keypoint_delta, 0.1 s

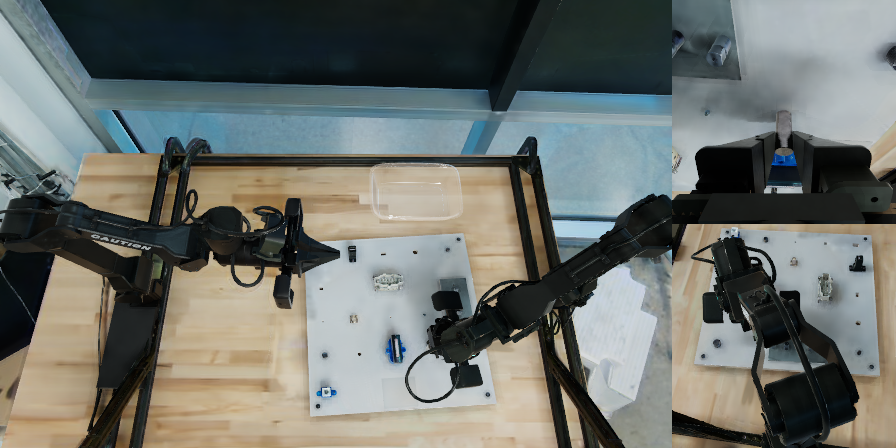R 204 983 189, -47 88 -6, 14 1 -99, 16. Camera 1042, 0 90 43, 100 0 0

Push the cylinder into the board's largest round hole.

R502506501499499483495498514
